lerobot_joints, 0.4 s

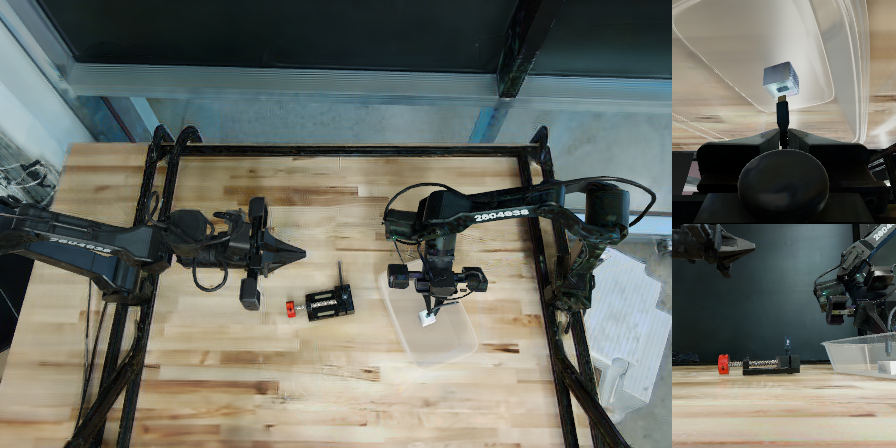R joints -14 103 63 -61 -41 -106, 286 45 73, 2 68 -74, -100 3 0, 8. Camera 467 297 1029, 1 -42 -91, -100 -2 -1
{"j1.pos": -13.8, "j2.pos": 103.0, "j3.pos": 62.7, "j4.pos": -60.8, "j5.pos": -41.0, "j6.pos": -106.2, "grip.pos": 10}

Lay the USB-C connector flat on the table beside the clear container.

{"j1.pos": -13.7, "j2.pos": 100.5, "j3.pos": 66.2, "j4.pos": -66.8, "j5.pos": -41.0, "j6.pos": -106.2, "grip.pos": 0}
